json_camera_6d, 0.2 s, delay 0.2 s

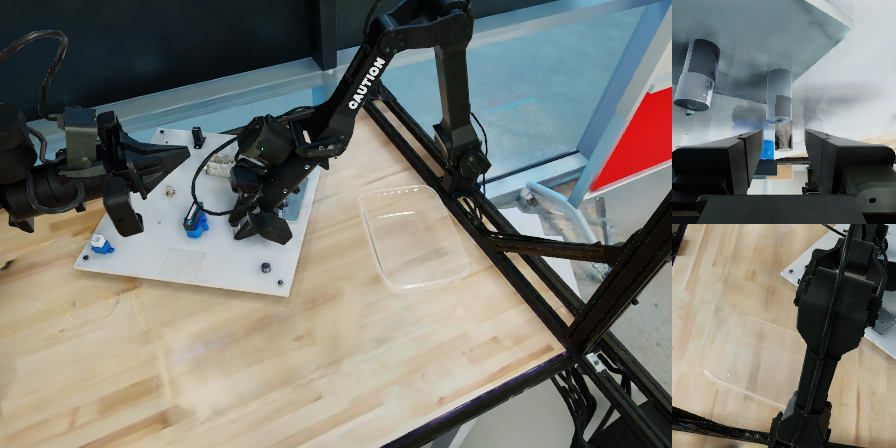R -179 6 876, -68 65 35, 36 71 -61, 37. Camera 711, 0 -65 -76
{"arm": {"position": [-0.179, 0.006, 0.876], "rotation": [0.639, 0.289, 0.713, 0.361, 0.705, -0.610], "gripper": 0.037}}

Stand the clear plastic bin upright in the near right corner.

{"arm": {"position": [-0.170, -0.011, 0.861], "rotation": [0.638, 0.297, 0.710, 0.352, 0.707, -0.613], "gripper": 0.038}}
